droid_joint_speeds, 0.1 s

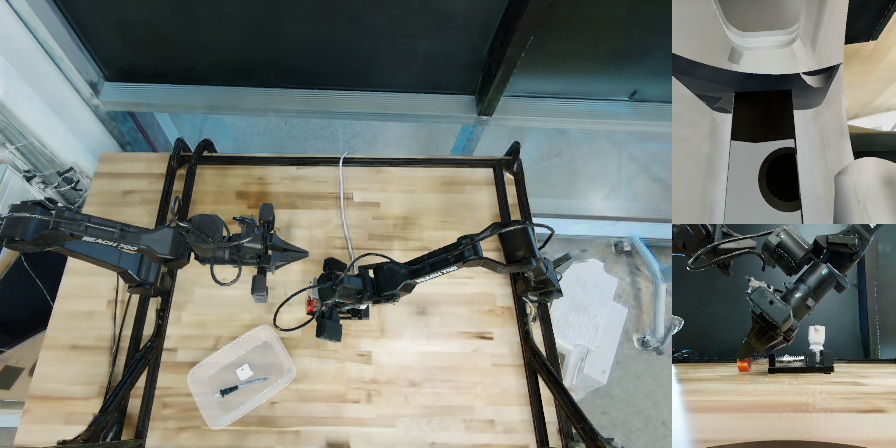R joints 7 123 75 -1 6 10, 531 47 30, 68 -1 -74, 7 100 5, 44. Camera 472 295 1025, 1 -42 -91, -100 -2 0

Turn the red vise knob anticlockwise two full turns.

[0.01, 0.00, -0.01, 0.01, 0.03, -1.84, 0.52]
